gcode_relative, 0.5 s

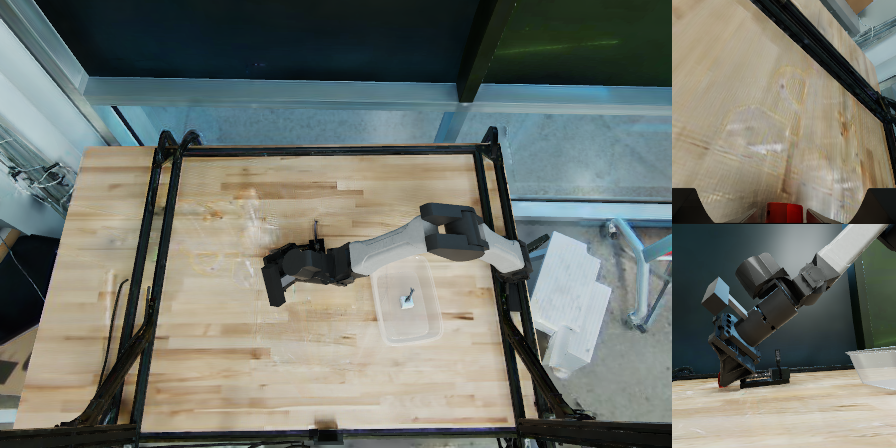R 591 -35 29, 81 -25 -53, 18 -76 63, 42. Camera 445 322 1072, -1 -40 -92, -100 1 0

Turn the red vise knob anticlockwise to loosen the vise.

G91 G1 X0.3 Y0.2 Z-0.4 A0.0 B0.0 C0.0 S42.1
